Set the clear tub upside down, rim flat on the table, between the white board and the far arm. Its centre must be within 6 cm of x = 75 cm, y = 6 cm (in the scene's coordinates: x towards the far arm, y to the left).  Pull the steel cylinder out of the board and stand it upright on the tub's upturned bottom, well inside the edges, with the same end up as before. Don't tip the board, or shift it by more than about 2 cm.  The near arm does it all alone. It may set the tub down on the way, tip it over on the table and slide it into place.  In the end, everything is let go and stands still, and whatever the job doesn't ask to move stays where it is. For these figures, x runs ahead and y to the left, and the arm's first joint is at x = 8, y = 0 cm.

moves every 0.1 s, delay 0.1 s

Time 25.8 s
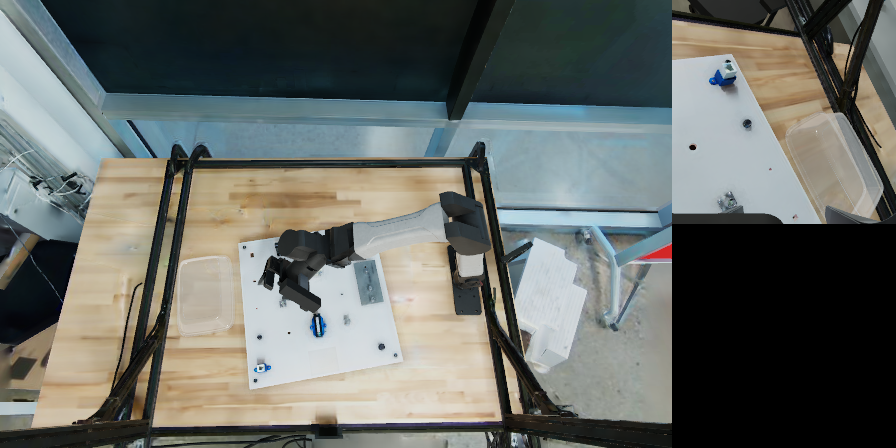C566 R473741313435560453424447538067

R535476487474539499500
R536473487473539502490
R537474487473539503500
R541478486473539504490
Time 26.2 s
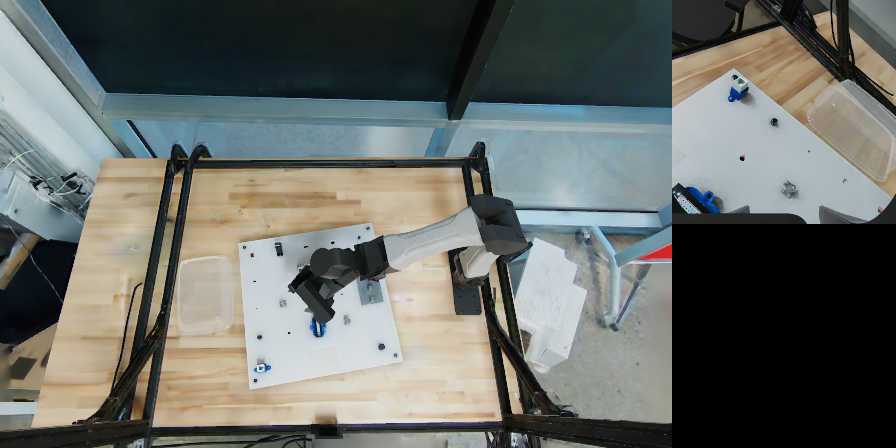C566 R491741307426559466440467573054

R542481485473538505500
R545490486473538507489
R546498487474537508495
R546506492477533509493
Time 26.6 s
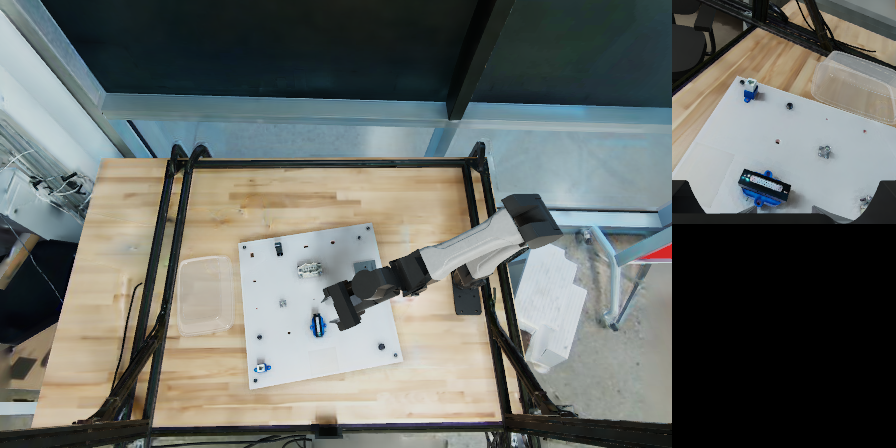C566 R507743301420555477462482591043

R545510496480529509500
R531504501484523510500
R518497503487518511500
R501486503489514511500
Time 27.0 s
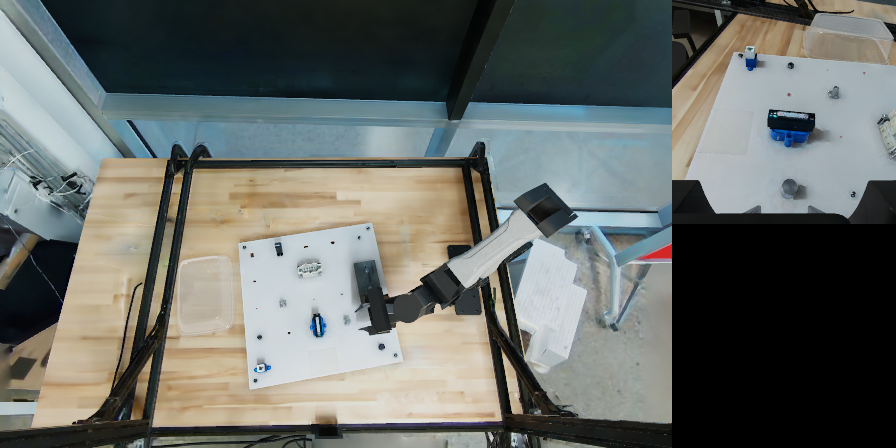C566 R526752299416553489482492598040

R494482501490510511500
R491480499492507509500
R492482497493505508500
R494484497494504507500
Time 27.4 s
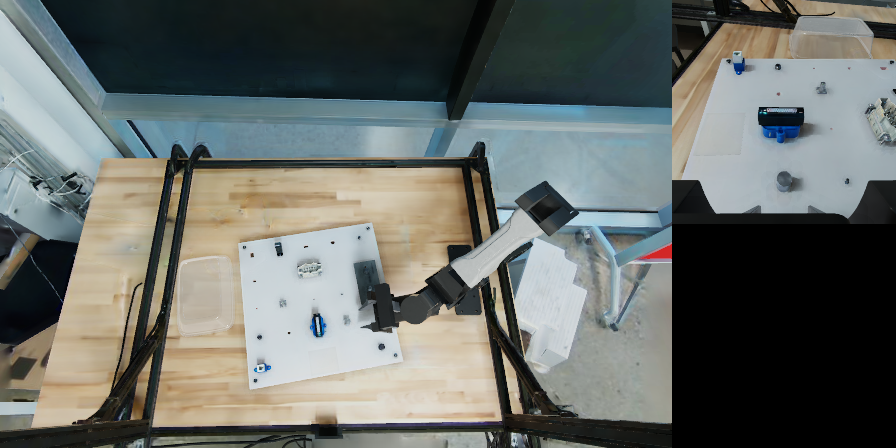C566 R526752299414550492488494599040

R494484497494504507500
R495486497495503506500
R496491498497502504500
R498497499
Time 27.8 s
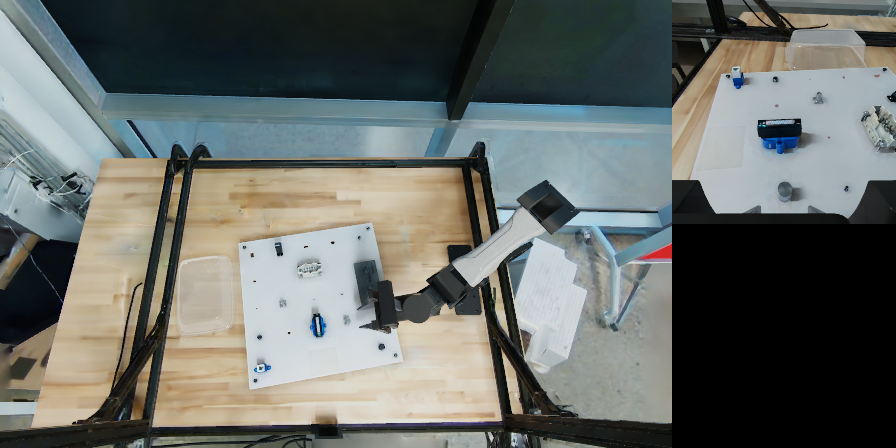C566 R524748299411544493491499600040

hold
hold
hold
hold
